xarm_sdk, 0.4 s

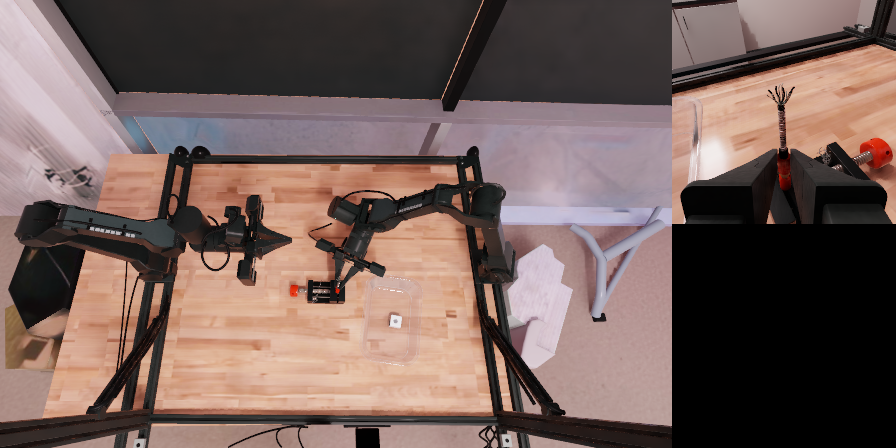R 420 48 81, 40 85 -34, 90 -44 -4, 10. Camera 473 301 1055, -4 -40 -92, -100 1 4
arm.set_servo_cartesian([420.2, 48.4, 80.7, -172.4, -70.2, 56.5])
arm.set_gripper_position(106)

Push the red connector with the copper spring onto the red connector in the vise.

arm.set_servo_cartesian([419.4, 48.3, 74.3, -172.9, -70.1, 56.9])
arm.set_gripper_position(0)
